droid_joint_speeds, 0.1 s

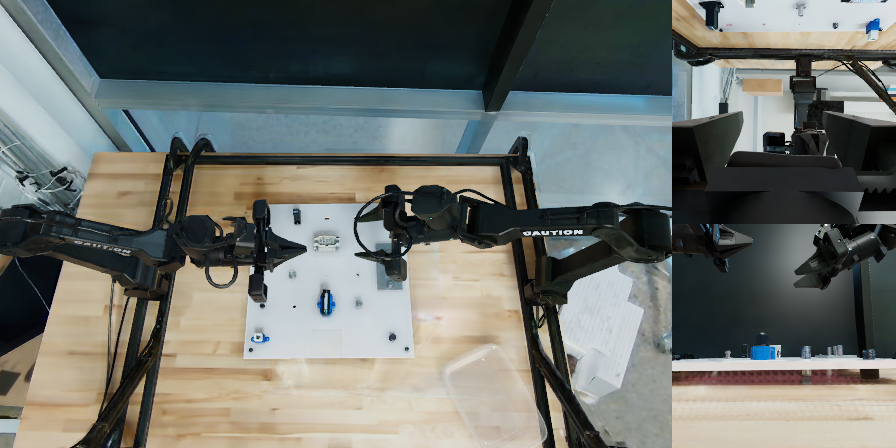R joints -11 80 50 4 -8 -5, 426 -62 218, 90 -4 -43, 3 100 -2, 70. Camera 467 283 1053, 1 -41 -91, -100 0 -1

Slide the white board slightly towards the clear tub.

[-0.14, 0.52, 0.64, -0.82, -0.05, -0.22, 0.19]
